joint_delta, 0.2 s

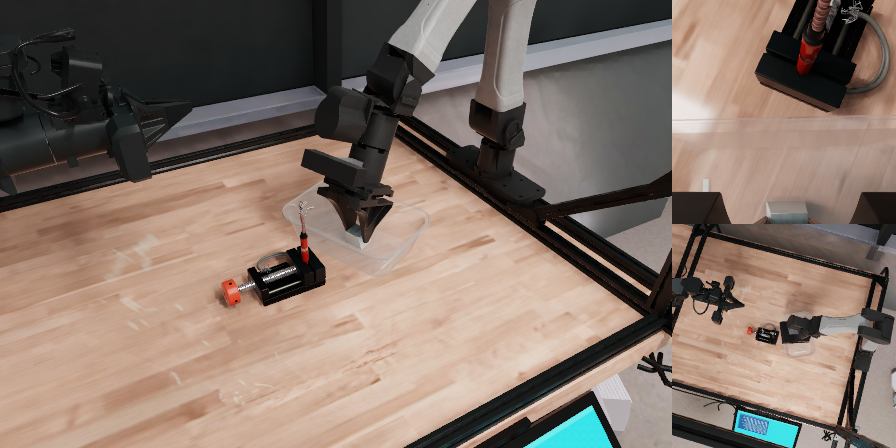R joints 3 94 44 -17 -8 -19, 301 24 20, 39 17 -91, 40 -92 0, 27. Camera 676 622 545, -39 -71 -59, -88 48 0

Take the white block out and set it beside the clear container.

R500473525449500500473
